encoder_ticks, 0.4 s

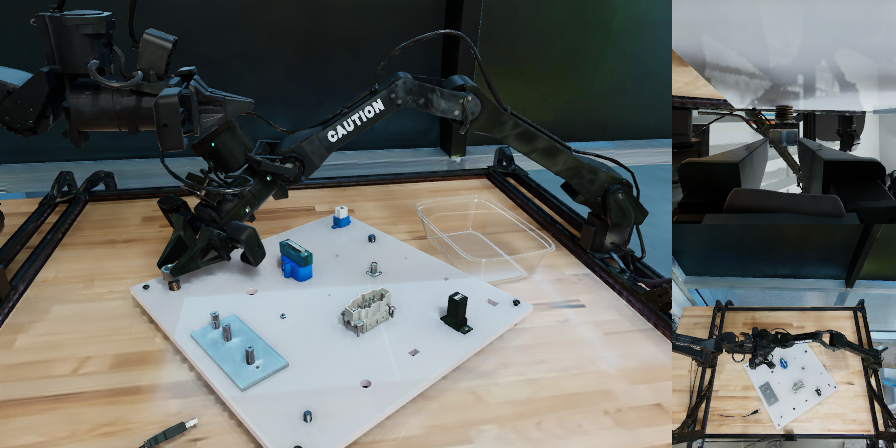R joints -10 149 116 1 -47 -26, 653 14 62, 68 63 -37, -68 73 0, 24. Camera 533 622 415, -15 -88 -45, -99 17 0
1935,3745,3370,2056,1508,1749,24

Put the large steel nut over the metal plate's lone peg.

1935,3716,3300,2165,1492,1802,11
